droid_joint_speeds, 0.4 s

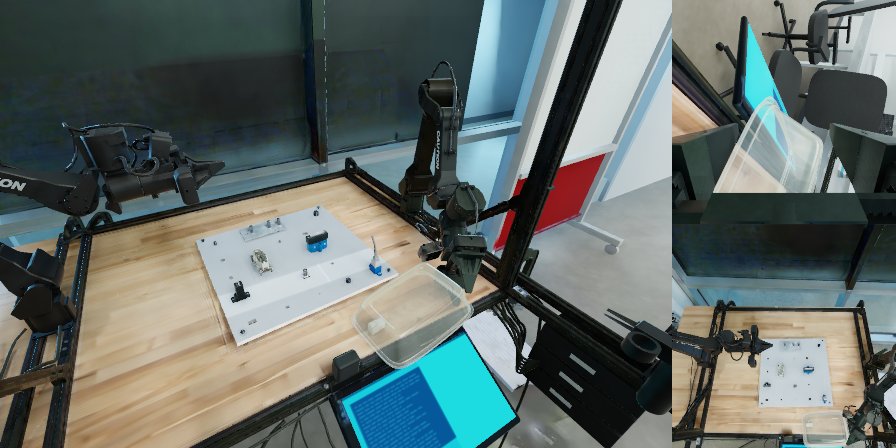R joints 68 100 28 45 10 95, 182 369 60, 49 74 -45, 25 37 89, 79. Camera 640 670 536, -41 -74 -53, -88 48 0

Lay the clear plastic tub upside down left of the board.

[0.03, -0.08, -0.03, -0.14, -0.13, -0.05, 0.00]
